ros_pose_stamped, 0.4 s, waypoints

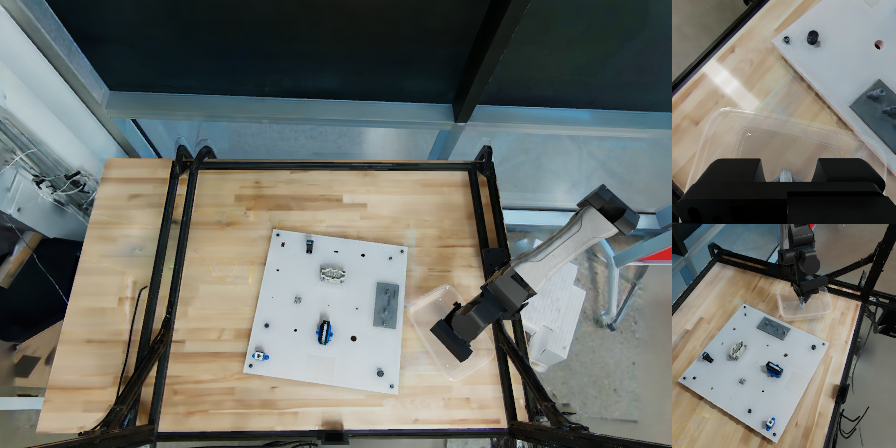R 165 128 51, 34 30 -89, 66 -76 0, 13. Camera 482 261 1052, -3 -39 -92, -100 1 3
pose: {position: {x: 0.1654, y: 0.1280, z: 0.0505}, orientation: {x: -0.912, y: -0.340, z: -0.217, w: 0.082}}
gripper: {position: 0.0133}

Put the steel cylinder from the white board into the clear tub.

pose: {position: {x: 0.1656, y: 0.1274, z: 0.0512}, orientation: {x: -0.912, y: -0.339, z: -0.218, w: 0.080}}
gripper: {position: 0.0484}
